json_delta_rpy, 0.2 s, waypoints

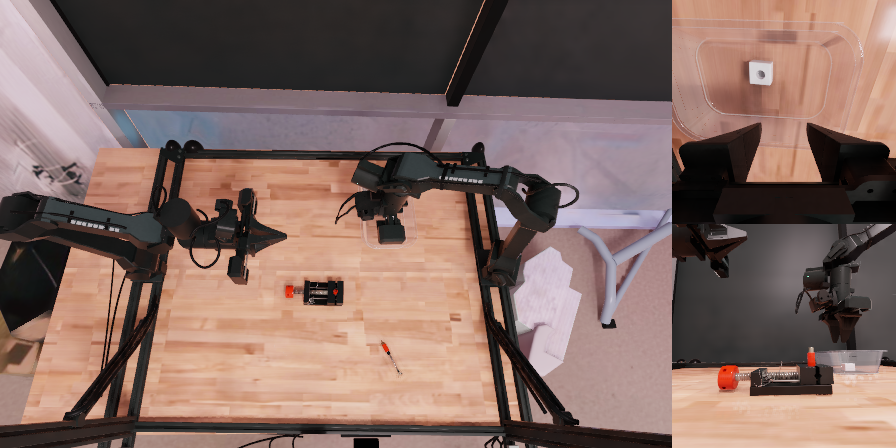R 303 -128 92, 6 -7 -100, -6 100 -8, 47. Camera 463 308 1017, -4 -41 -91, -100 0 5

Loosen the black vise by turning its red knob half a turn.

{"arm": {"position": {"x": 24.3, "y": 24.5, "z": 9.0}, "rotation": {"roll": -1.9, "pitch": -2.3, "yaw": 0.2}, "grip": 0.60}}
